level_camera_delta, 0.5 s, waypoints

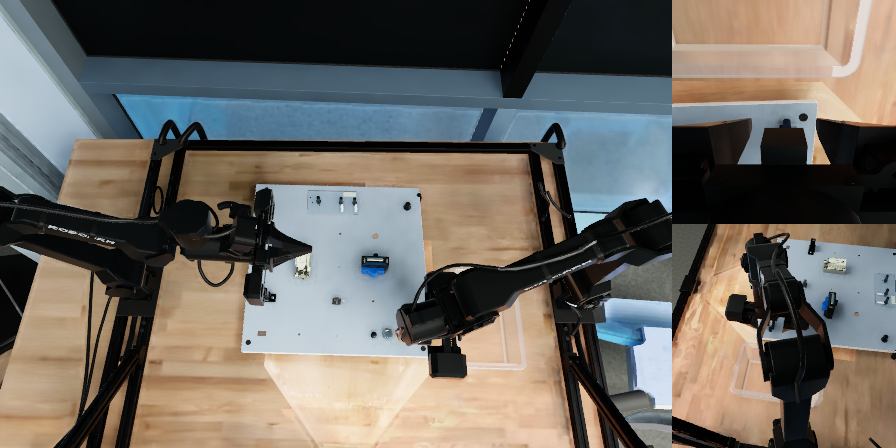R 181 925 199, -9 100 0, -3 0 -100, 59. Camera 1004, -1 91 42, 100 1 0

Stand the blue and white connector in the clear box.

R467511497500499501501
